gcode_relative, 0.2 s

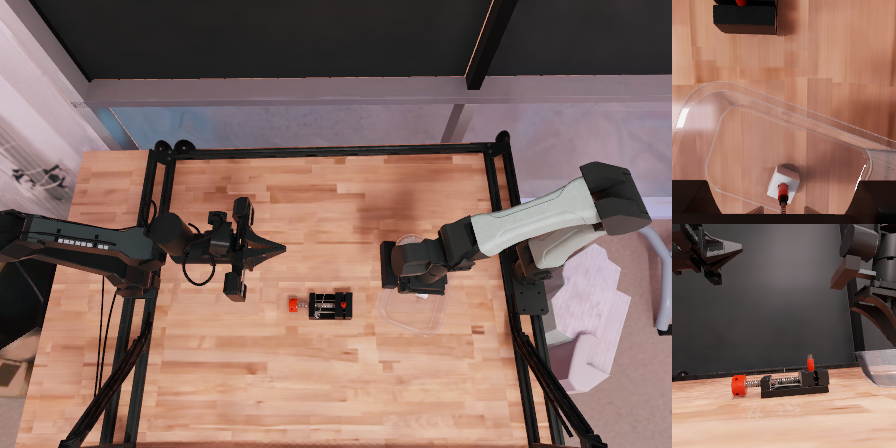R 238 34 72, 24 0 -97, 0 -100 0, 35. Camera 442 316 1080, 0 -39 -92, -100 1 0

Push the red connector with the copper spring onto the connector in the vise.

G91 G1 X0.2 Y-0.4 Z0.3 A0.0 B0.0 C0.0 S33.9
